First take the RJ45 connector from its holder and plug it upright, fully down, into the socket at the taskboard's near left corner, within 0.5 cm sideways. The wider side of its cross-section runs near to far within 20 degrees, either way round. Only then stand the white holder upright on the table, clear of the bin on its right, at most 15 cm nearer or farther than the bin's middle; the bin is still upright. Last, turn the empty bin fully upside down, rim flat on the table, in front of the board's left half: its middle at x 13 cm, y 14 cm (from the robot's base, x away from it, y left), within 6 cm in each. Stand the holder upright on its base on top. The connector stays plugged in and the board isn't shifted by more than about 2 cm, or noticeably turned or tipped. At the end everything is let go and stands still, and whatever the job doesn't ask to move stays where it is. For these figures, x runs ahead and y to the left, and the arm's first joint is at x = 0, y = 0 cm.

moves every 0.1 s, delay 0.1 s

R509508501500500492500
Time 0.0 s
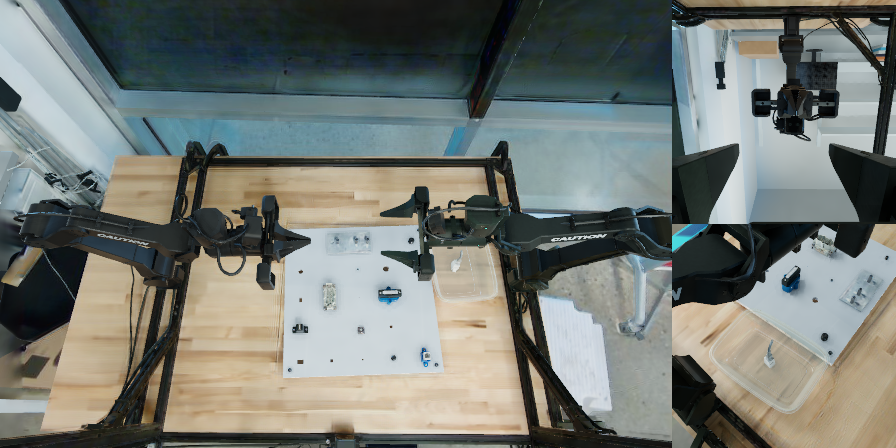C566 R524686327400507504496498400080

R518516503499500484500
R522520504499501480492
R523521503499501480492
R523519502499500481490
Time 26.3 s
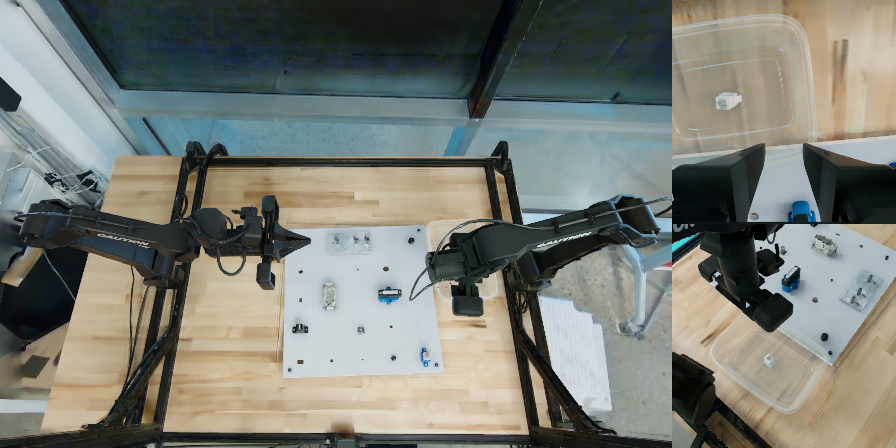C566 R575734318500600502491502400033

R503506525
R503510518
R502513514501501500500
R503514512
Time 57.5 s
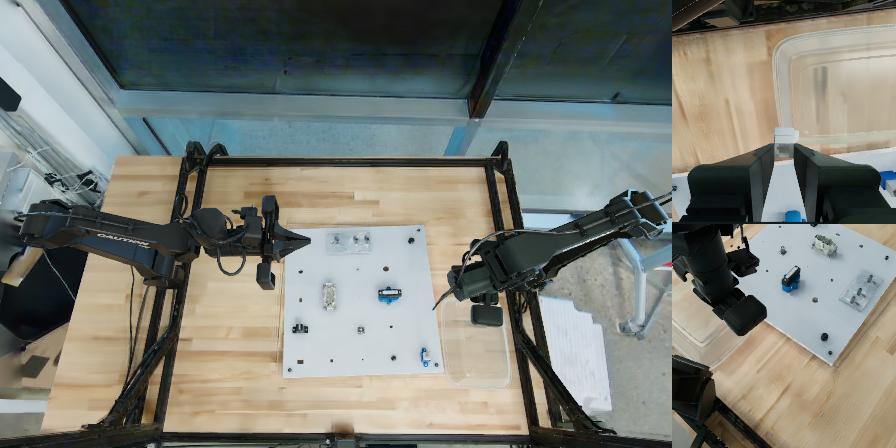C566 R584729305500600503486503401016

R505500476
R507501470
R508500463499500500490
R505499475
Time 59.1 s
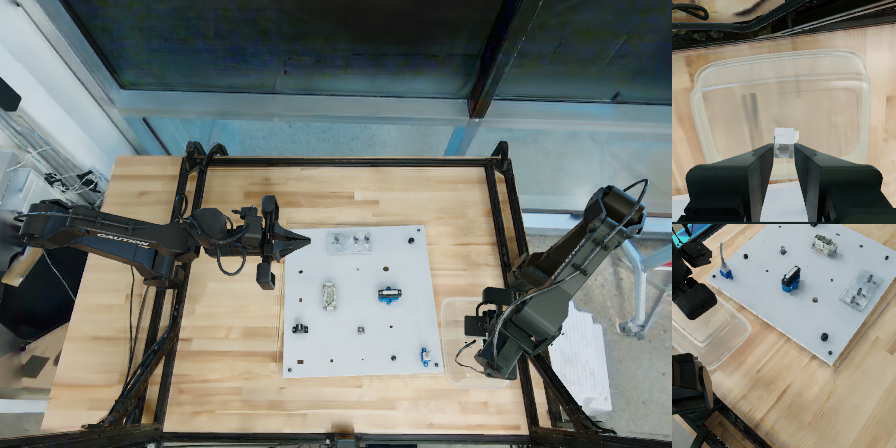C566 R589737283499600503486502401032

hold
hold
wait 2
R499489500
R500479499
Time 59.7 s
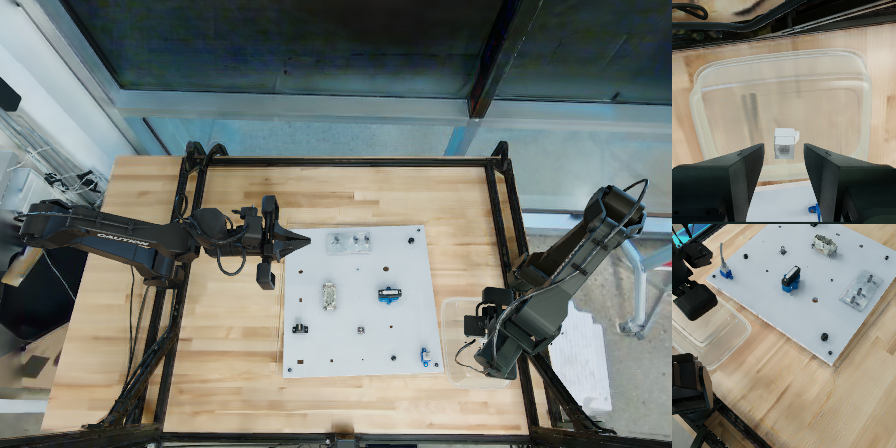C566 R588736283498600502486501401035

R499470493
R499466487
R497464481
R497464479
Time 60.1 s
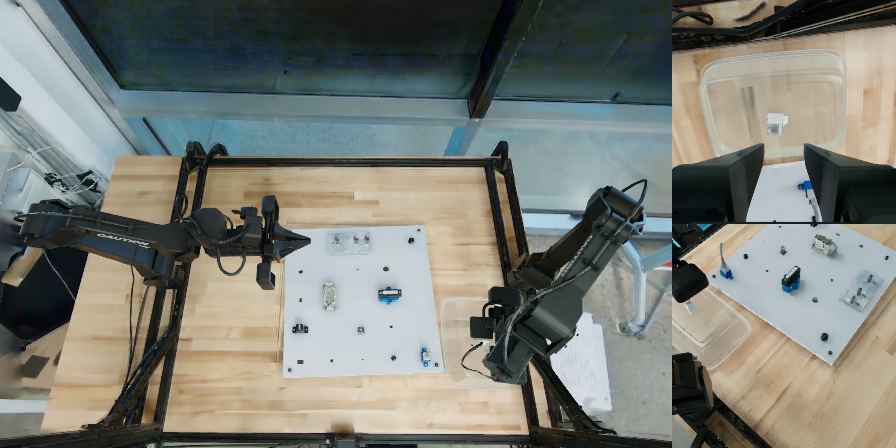C566 R588722279499600502487502401035

R498479487
R499493495
R500501501
hold
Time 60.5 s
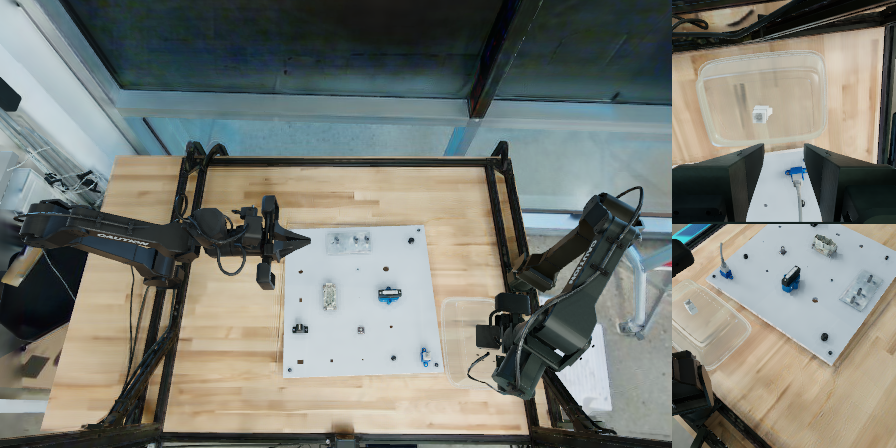C566 R587717275499600502486502401035

hold
hold
hold
hold
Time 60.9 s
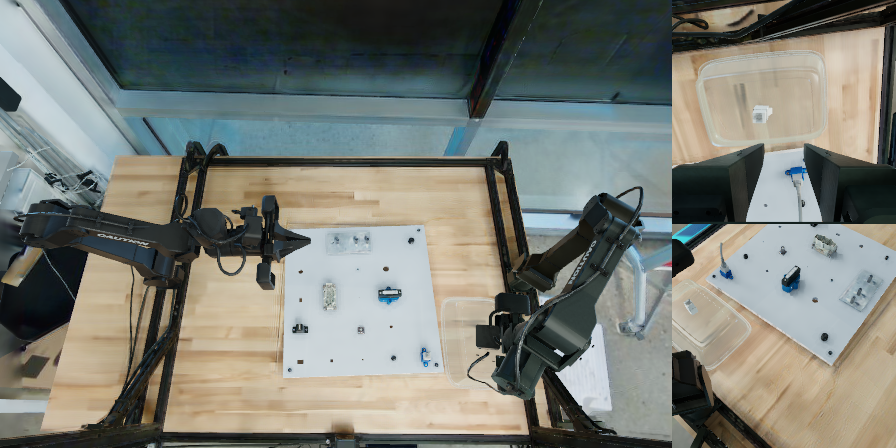C566 R587717275499600502486502401035

hold
hold
hold
hold
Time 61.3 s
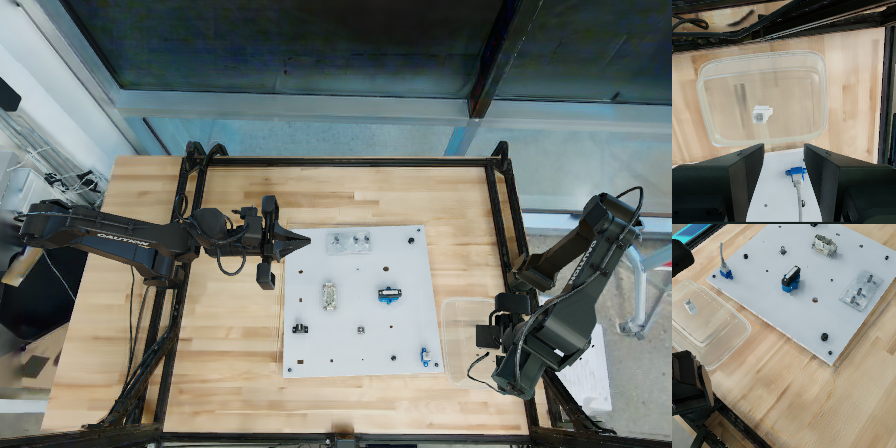C566 R587717275499600502486502401035

hold
hold
hold
hold
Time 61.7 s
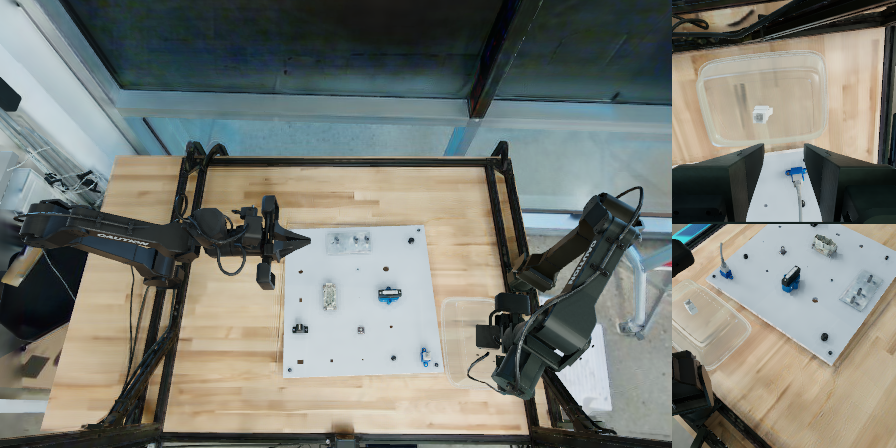C566 R587717275499600502486502401035

done
